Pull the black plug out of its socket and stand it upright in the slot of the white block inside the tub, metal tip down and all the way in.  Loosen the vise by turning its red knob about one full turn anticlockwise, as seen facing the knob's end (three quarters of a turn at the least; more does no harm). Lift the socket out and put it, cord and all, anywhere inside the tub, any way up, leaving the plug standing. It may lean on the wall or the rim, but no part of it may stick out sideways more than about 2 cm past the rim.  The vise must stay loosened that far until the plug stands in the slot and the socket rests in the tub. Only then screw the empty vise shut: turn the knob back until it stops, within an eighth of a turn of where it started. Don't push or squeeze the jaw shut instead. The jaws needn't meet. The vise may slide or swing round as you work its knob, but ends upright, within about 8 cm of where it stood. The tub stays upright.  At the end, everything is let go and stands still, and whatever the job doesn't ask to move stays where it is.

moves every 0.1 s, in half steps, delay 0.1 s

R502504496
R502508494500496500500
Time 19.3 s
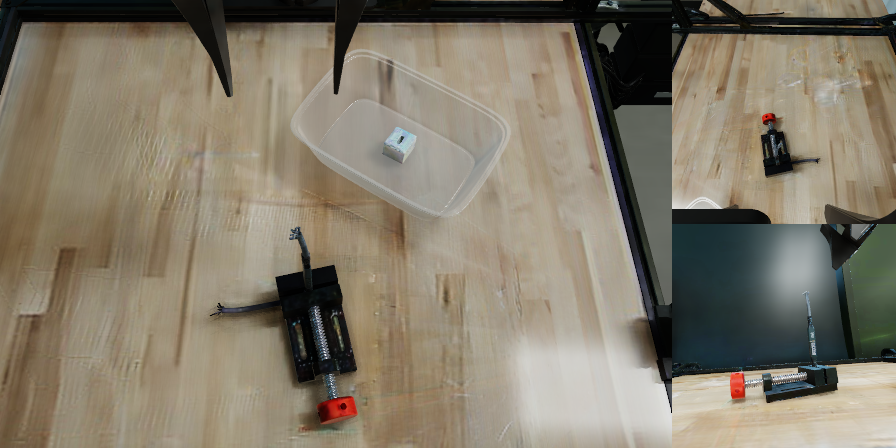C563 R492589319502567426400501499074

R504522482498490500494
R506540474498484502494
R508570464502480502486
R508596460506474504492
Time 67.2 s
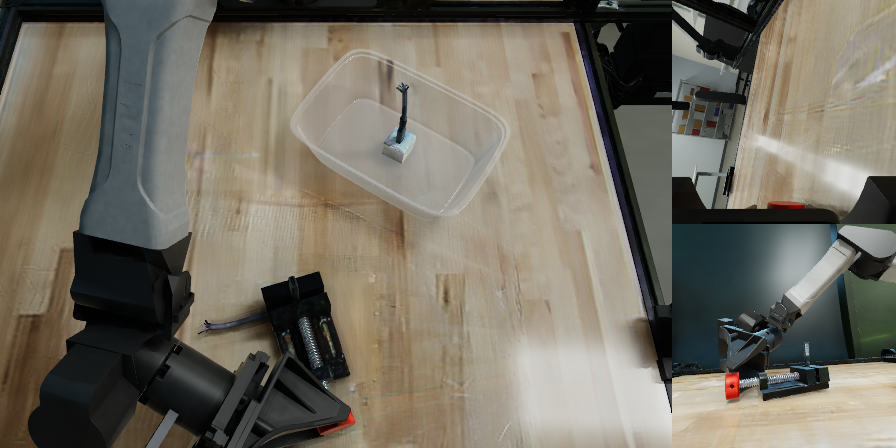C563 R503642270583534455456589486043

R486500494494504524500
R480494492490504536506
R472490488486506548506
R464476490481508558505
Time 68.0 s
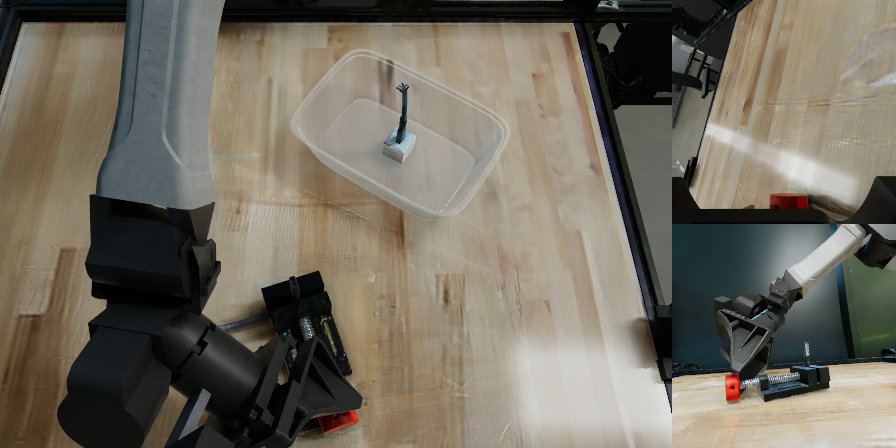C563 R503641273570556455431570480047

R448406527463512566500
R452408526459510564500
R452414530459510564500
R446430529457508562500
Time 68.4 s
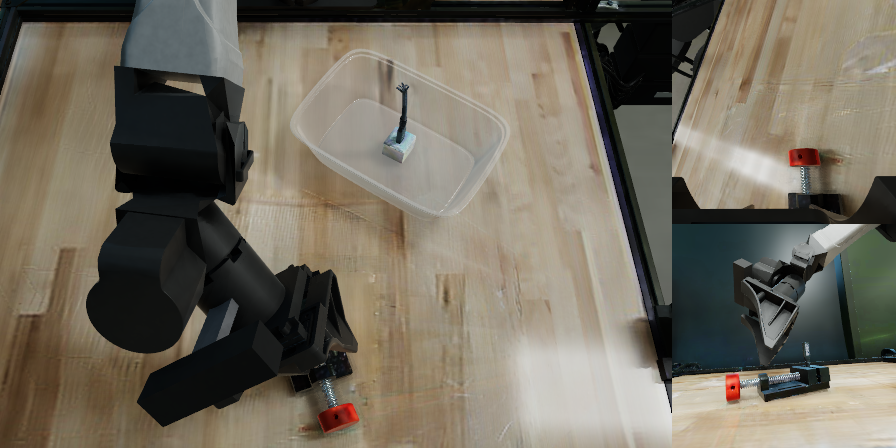C563 R501633284552569450415547476047

R442438523455508562500
R440454517453504558493
R442462509455504550493
R446464493458504538500
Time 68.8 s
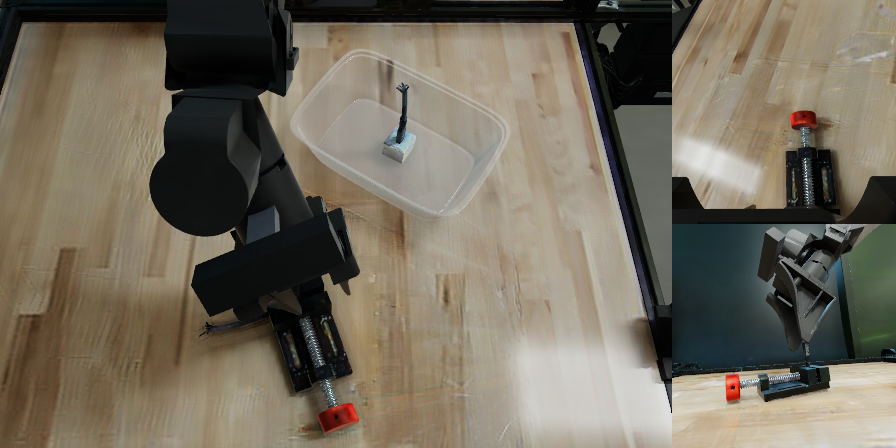C563 R499631295535576445407521471040

R456470482464504528500
R462468472466504520495
R468468472468504516500
R470462472470504514500
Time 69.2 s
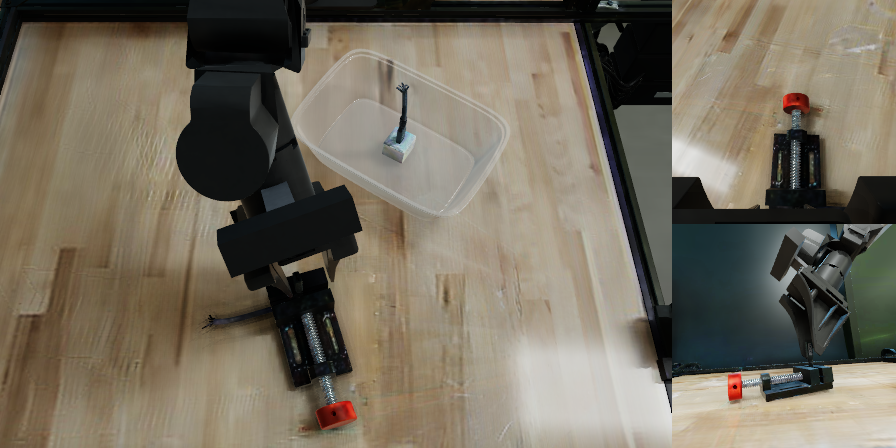C563 R496635299528577442406510468036

R474456470470504512500
R474456466472504510500
R476458468472504508500
R478462468474504506500
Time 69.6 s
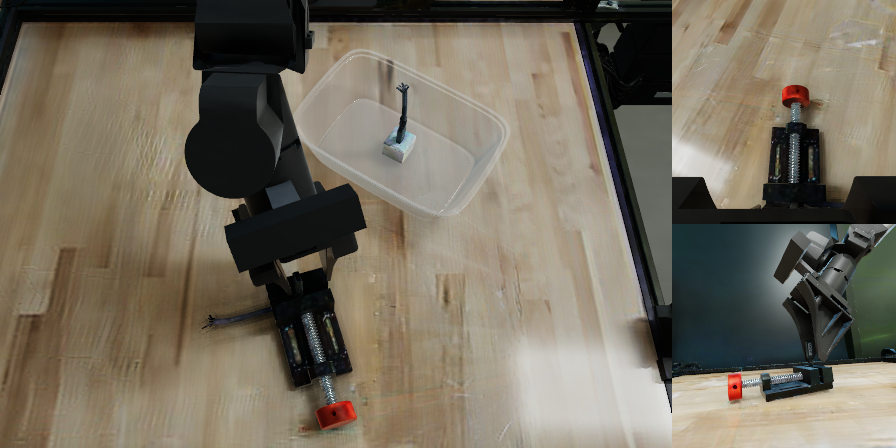C563 R496637300526577441406507467035

R478464470476506506500
R478460470476506506500
R478458468476506506500
R478458468476506506500
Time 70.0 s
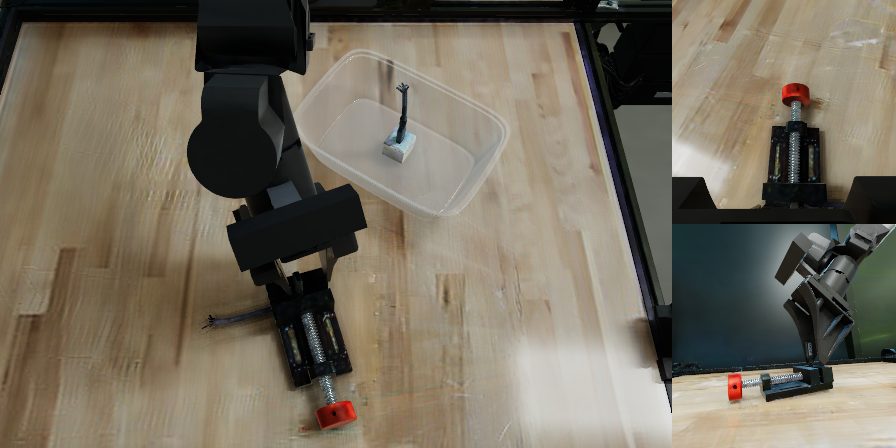C563 R496637300526577441406506467035

R478458468476506504500
R478458470476506504500
R478458470478506504500
R480458472480504504500
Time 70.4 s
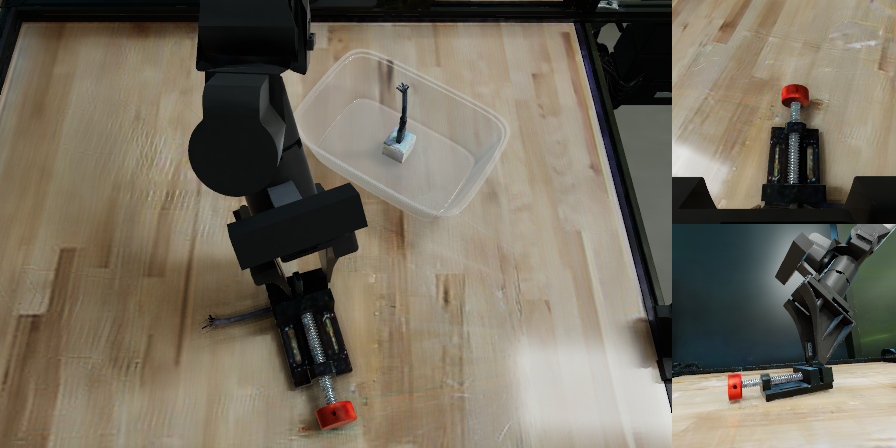C563 R496637300525576440406505467035

R484464474482504504500
R486476480488502502500
R490490490
R496502498
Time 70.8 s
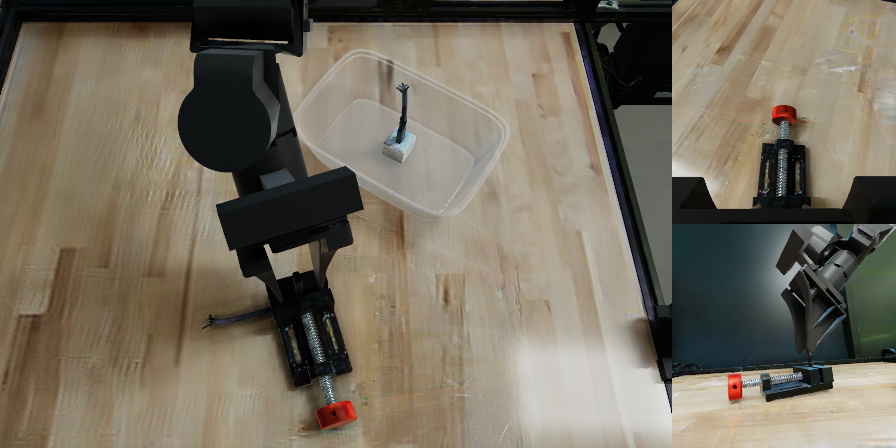C563 R494632297523571433405501468035

hold
R502504502
R502504502
R502504502
R502504502
R502504502
R502504502
R502504502
R502504502
hold
R502504502
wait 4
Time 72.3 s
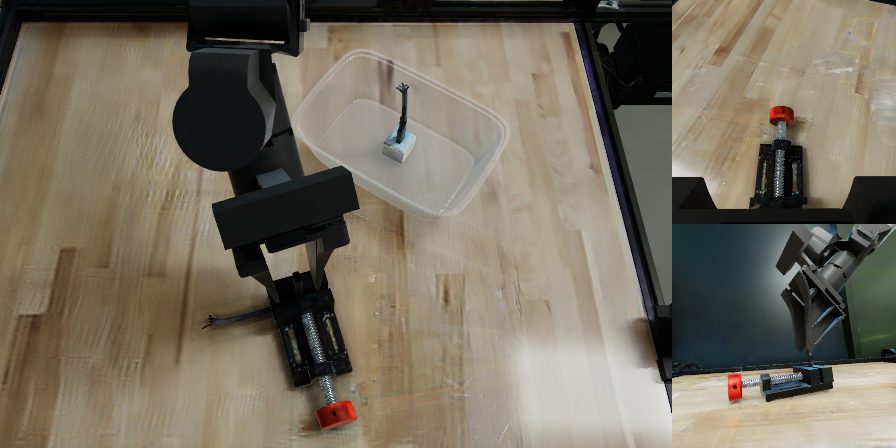C563 R493632296523570433405501468035

R500502500
R502500502
R502500504500502500500
R504500506
R506500508
R504500510
R502500510
R502500510
R502500508
R502498508
R502496504
R500490500
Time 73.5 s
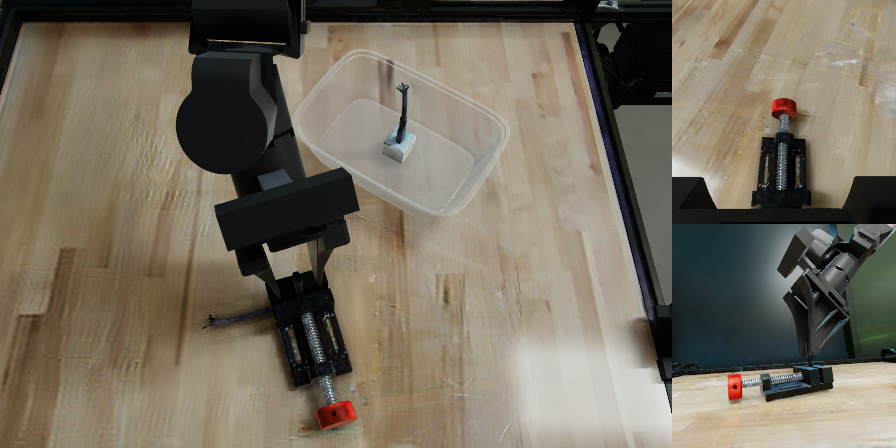C563 R494634298523572435405502469035

R500486496
R498488494
R500494496
hold
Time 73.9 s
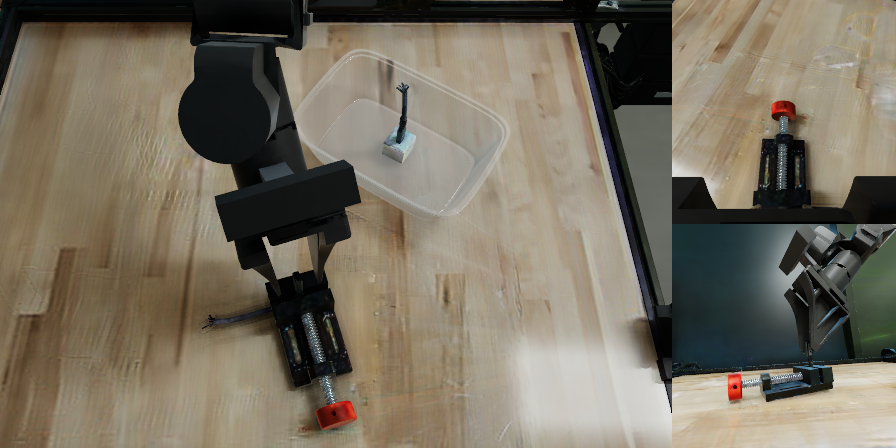C563 R494632298522571433405501469035

hold
hold
R500502500502500500465
R500502500502500500465
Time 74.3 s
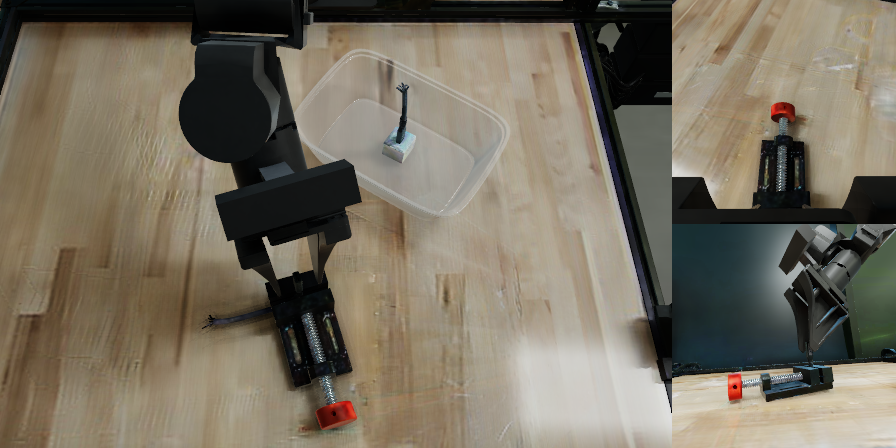C563 R494632298522570433405501470029

R500502500502500500478
R498502500502500500495
R498502500500500500495
R498502500500500500495
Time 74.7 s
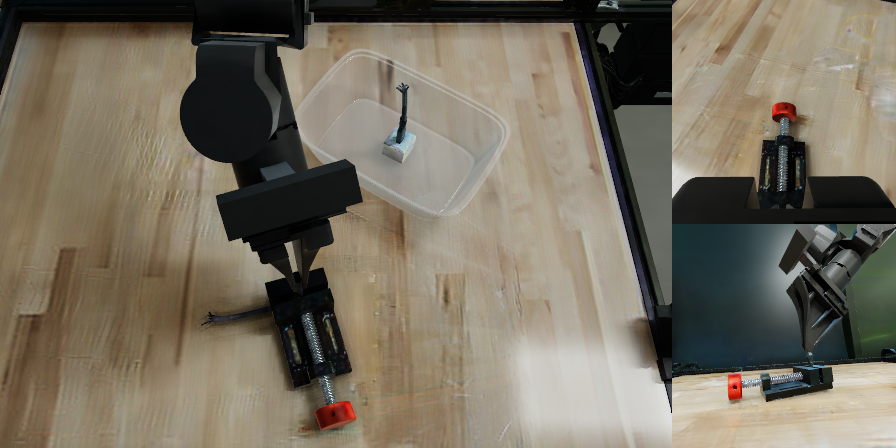C563 R494632298522570433405501469006

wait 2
R500498500
R502496498
R502486496
R502476494
R502458494
R502442492
R504420492
R504402492496502500495
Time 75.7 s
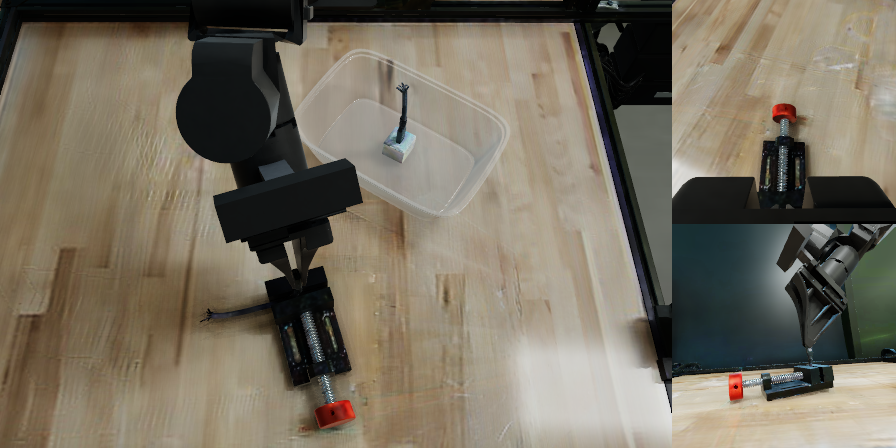C563 R494630298522572435405502470006

R512396502500506502495
R520400514506508502495
R536442542522516504495
R545480564536524504495
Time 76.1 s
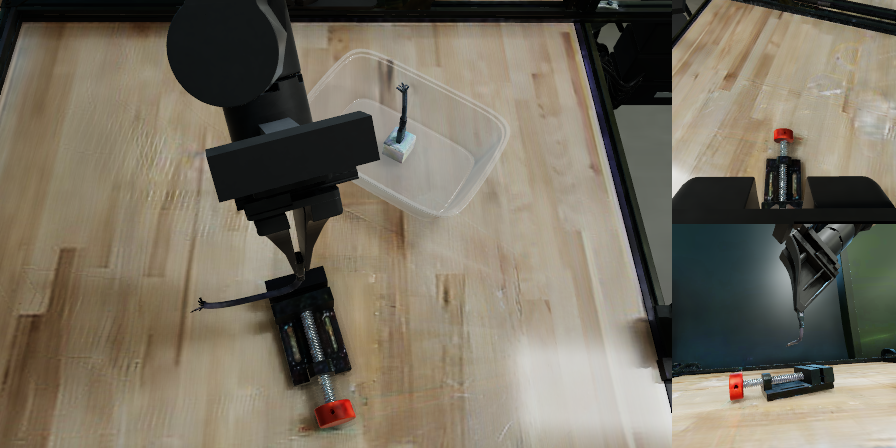C563 R496614296520571432404500471006

R551510581546532506495
R549520590548538508495
R527516566536532508495
R525518564536534508495
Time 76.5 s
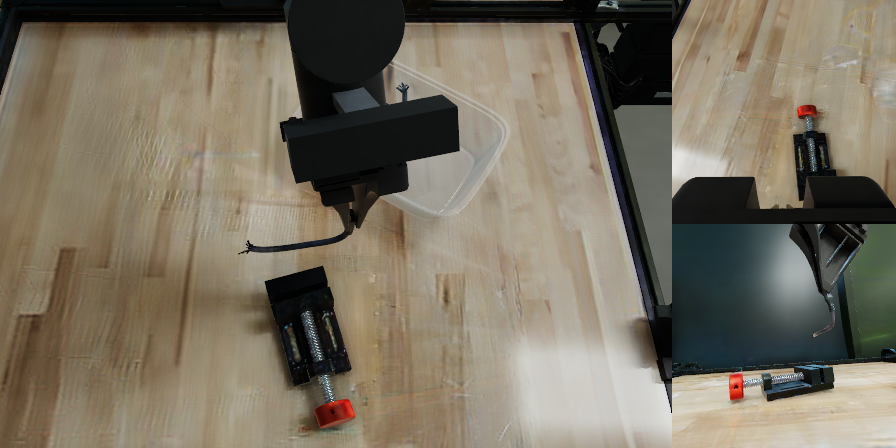C563 R506613305513582444402502481006

R531520564540536510495
R522518550532530508495
R537522558536530508495
R533522564538532508495
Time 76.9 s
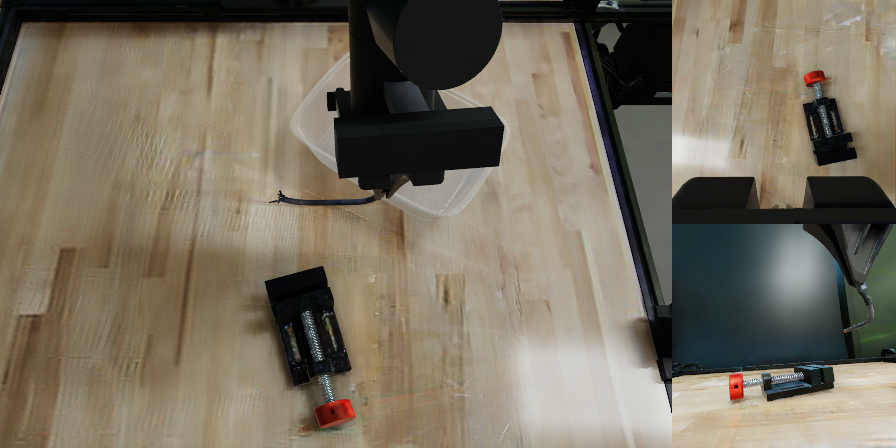C563 R512614313503590456400500494006

R527518552534530508495
R528516550530526508495
R522516548528526508495
R522514542526524508495
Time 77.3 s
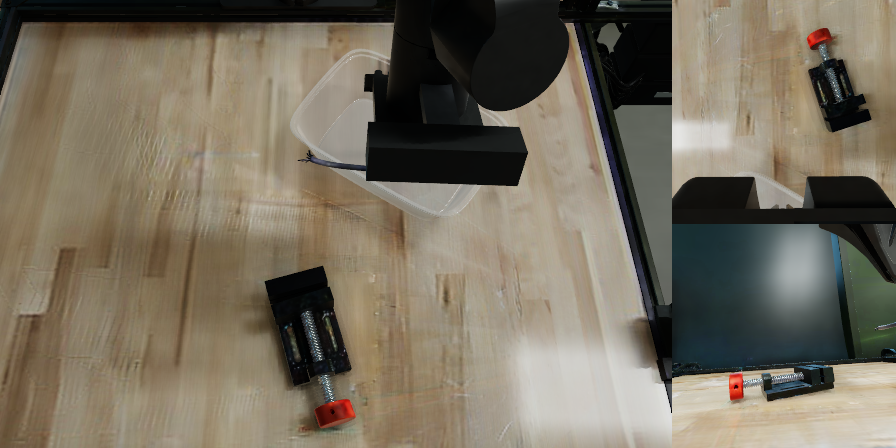C563 R518616320496595470400498506006

R520512536522520506495
R512510526516516506495
R508506522514512504495
R508506518512510504495
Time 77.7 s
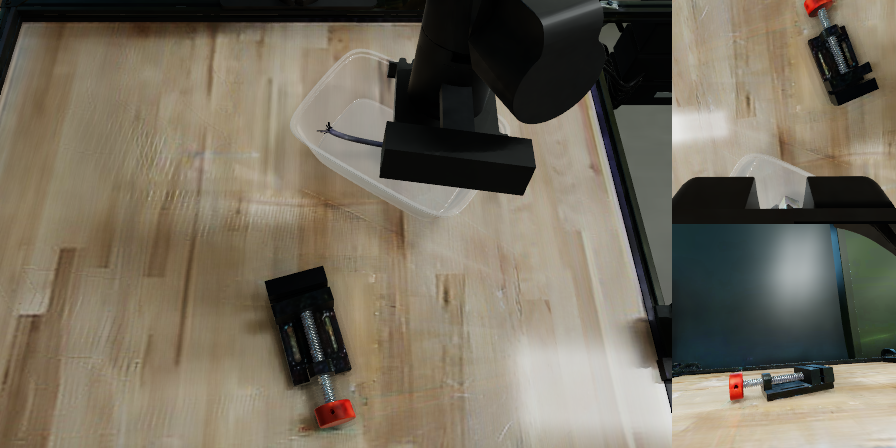C563 R521617325492597479401494514006

R512506514512510504495
R514508516512508504495
R514508516512508504495
R510508514510508504495
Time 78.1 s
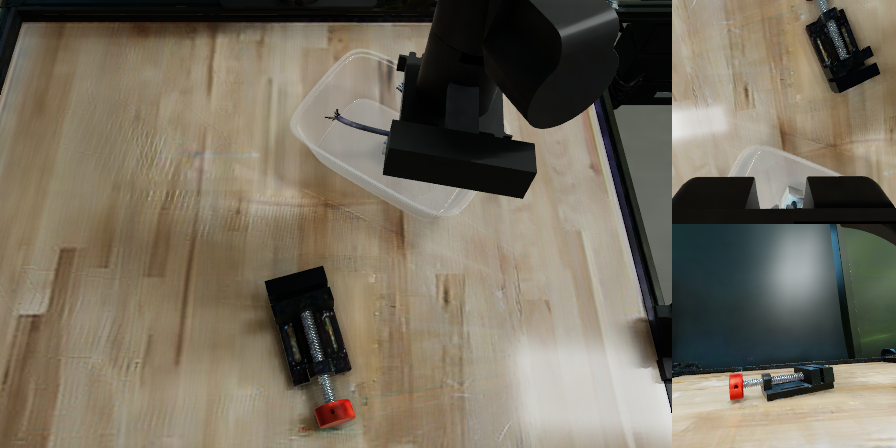C563 R522618327490598484402493517006

R508506510508506504495
R506504504506504502495
R504504502506502502495
R502504500
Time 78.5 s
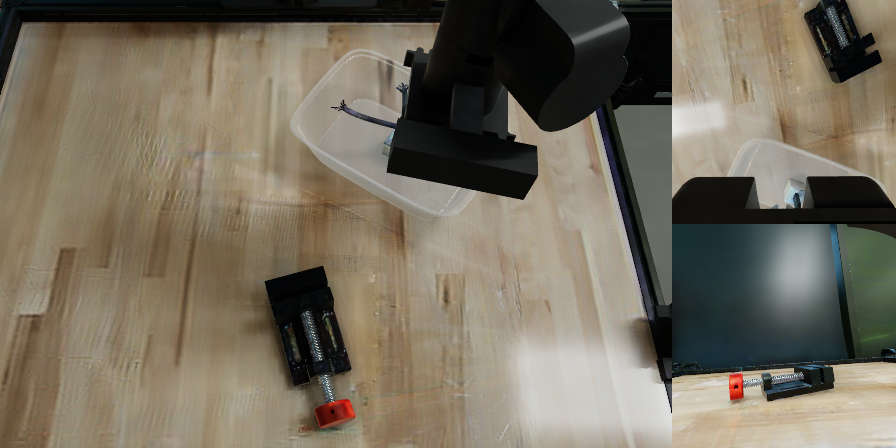C563 R523618329489598487402491519006

R502504500
R502506500
R504504498
hold
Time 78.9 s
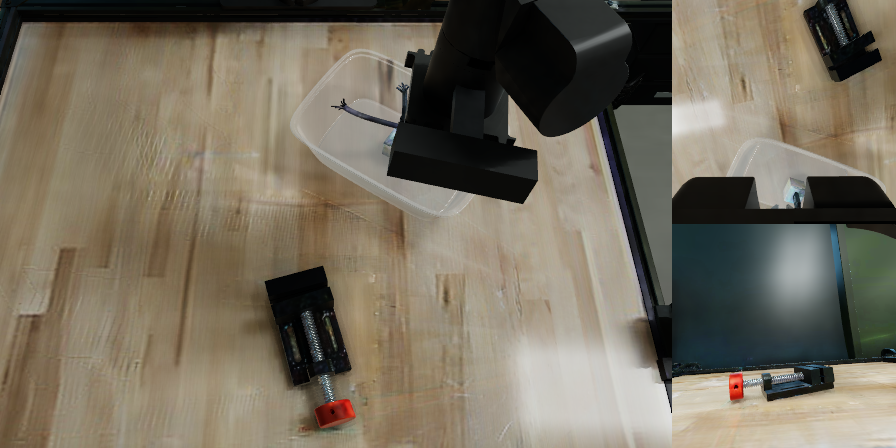C563 R523618329488599488402490520006

hold
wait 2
R500500500498502500495
R498500500498504500495
R496508500496510498495
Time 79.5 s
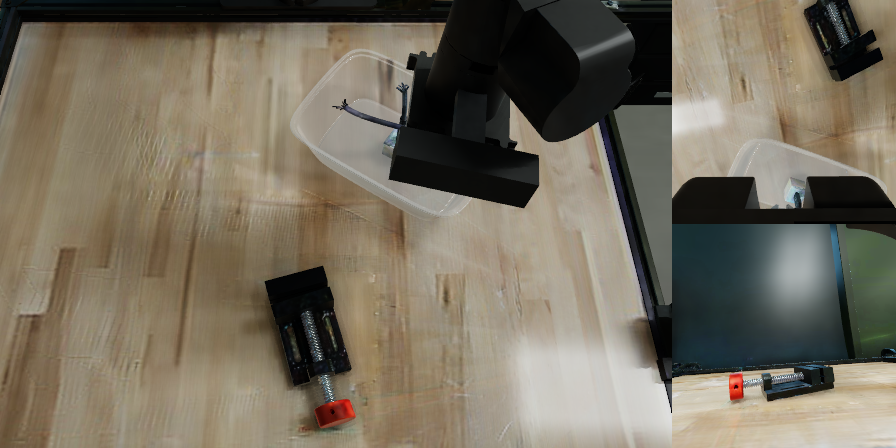C563 R524618329488599489403490520006

R492516500494514498495
R488540502494516498495
R488552502494514498495
R490536494492512496495
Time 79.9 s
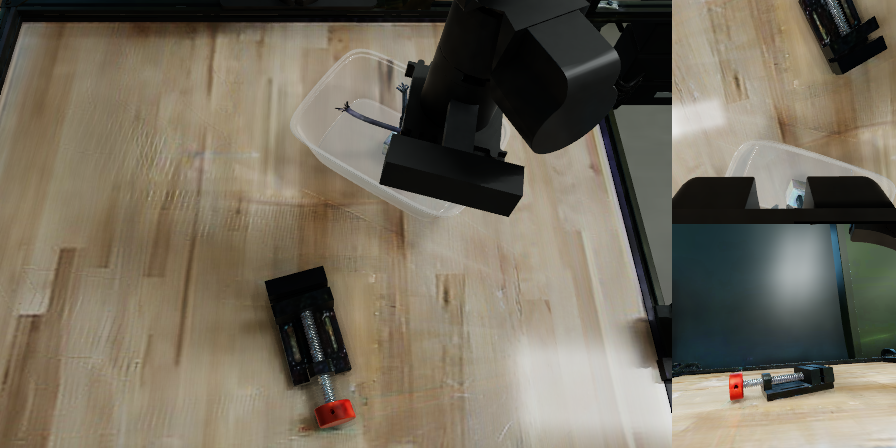C563 R523623331487599491404489525006

R494530488490508496495
R496528484488506496495
R494534492492504498495
R492530494494502498495
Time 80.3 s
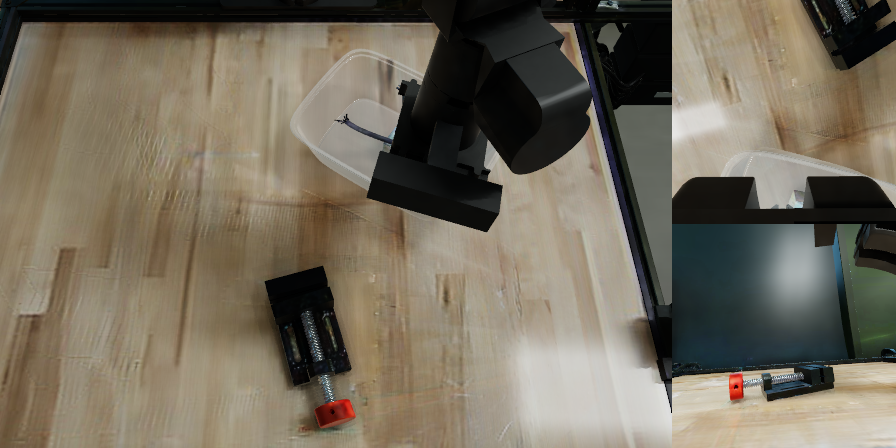C563 R523630331487599491404490528006

R494524492494502498495
R492522494494502498495
R492524496
R490524500
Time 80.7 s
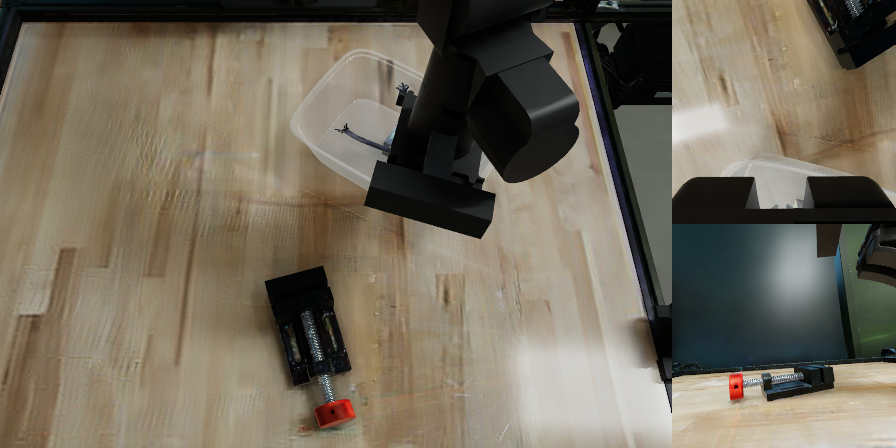C563 R523634331487599490404491528006

R490518498498502500495
R490518498
R490518498
R490518502
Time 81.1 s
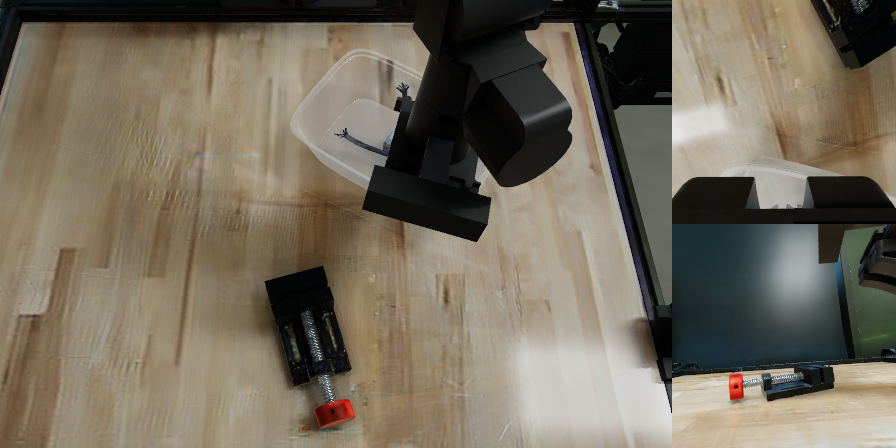C563 R523636331488599489404491528006

R490516504
R490512502
R490510500
R490510500
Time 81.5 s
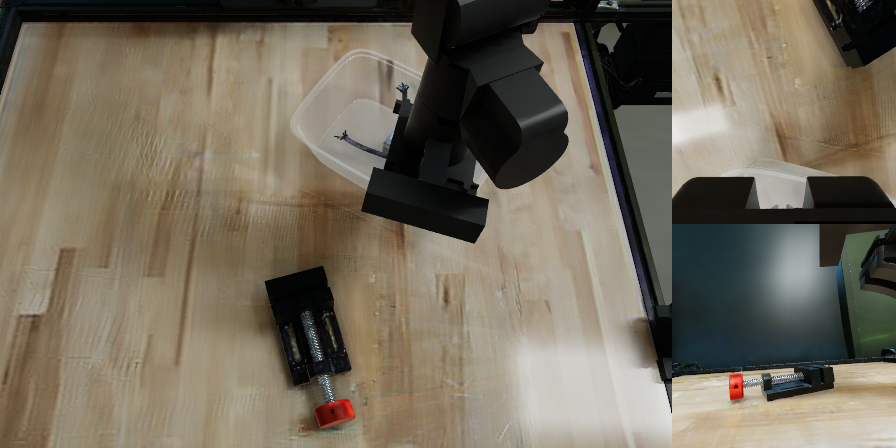C563 R523637331488599489404491528006

R490510502
R490508502
R494504500
hold
